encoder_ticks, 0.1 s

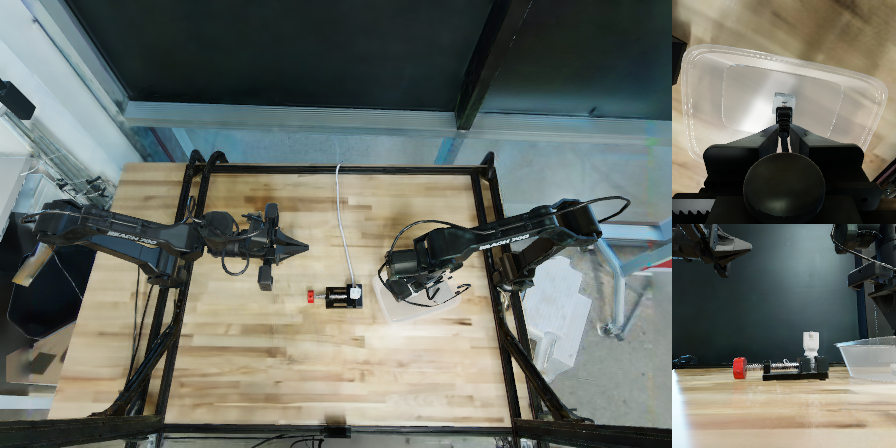R joints 7 89 61 -62 1 -112, 258 26 95, 0 -2 -100, -87 -49 1, 10. Camera 468 315 1034, 0 -43 -90, -100 -1 0
2127,3062,2744,1339,2061,771,10

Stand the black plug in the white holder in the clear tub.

2124,3060,2732,1351,2056,812,0
